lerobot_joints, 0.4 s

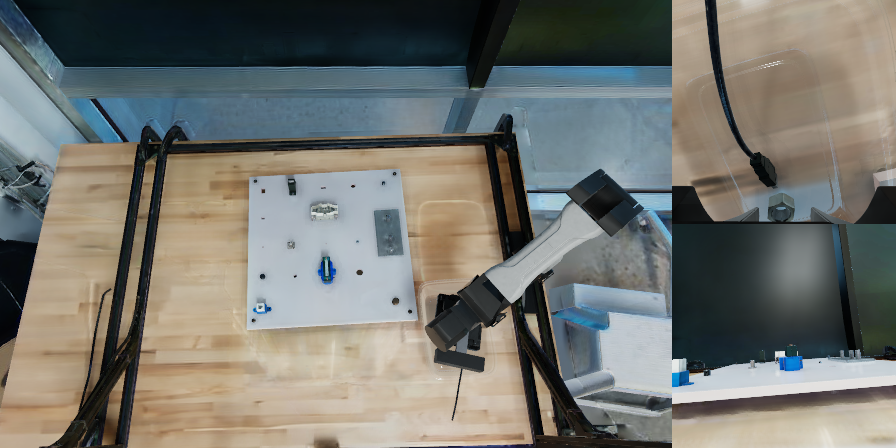R joints 35 83 46 -50 0 -41, 178 90 31, 4 3 -100, 97 -24 3, 45. Camera 430 315 1083, 0 -39 -92, -100 2 -1
{"j1.pos": 35.0, "j2.pos": 82.7, "j3.pos": 45.7, "j4.pos": -50.0, "j5.pos": -0.3, "j6.pos": -41.4, "grip.pos": 60}

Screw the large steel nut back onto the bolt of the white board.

{"j1.pos": 34.7, "j2.pos": 84.2, "j3.pos": 43.9, "j4.pos": -49.1, "j5.pos": -0.3, "j6.pos": -41.2, "grip.pos": 60}
